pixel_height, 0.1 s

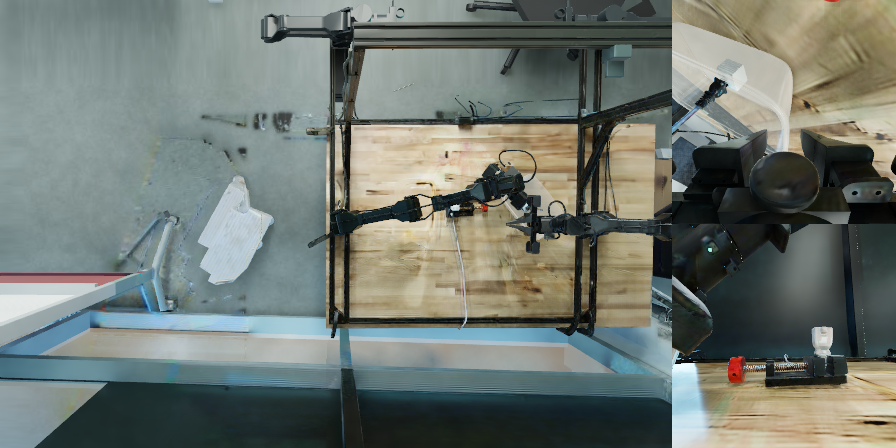R 644 1955 48, 70 71 8, -56 48 68, 36. Camera 2009, 0 100 -5, 100 0 0

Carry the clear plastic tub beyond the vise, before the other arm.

R513183080500500500499
